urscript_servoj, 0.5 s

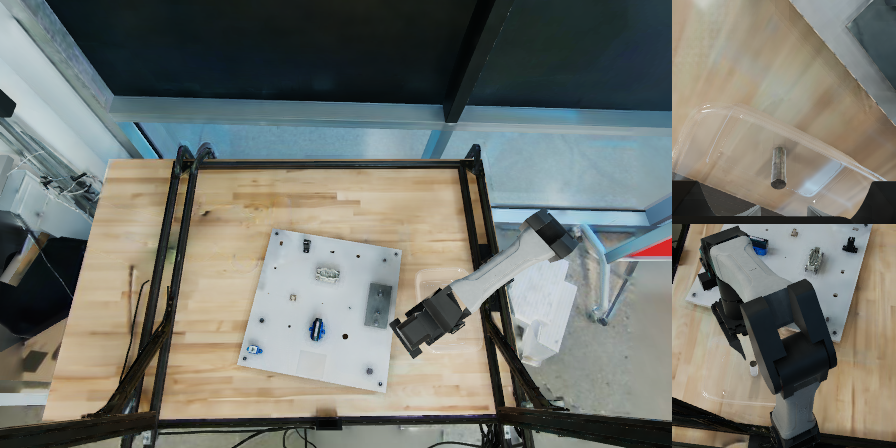R joints 33 93 69 -75 0 0, 167 110 95, -13 -8 -99, 55 -83 0, 40. Camera 460 293 1065, -2 -40 -92, -100 1 2
servoj([0.5796, 1.6165, 1.2003, -1.3054, -0.0058, -0.0057])
rq_move(118)

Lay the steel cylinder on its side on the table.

servoj([0.6043, 1.6597, 1.1553, -1.2627, -0.0039, -0.0018])
rq_move(138)
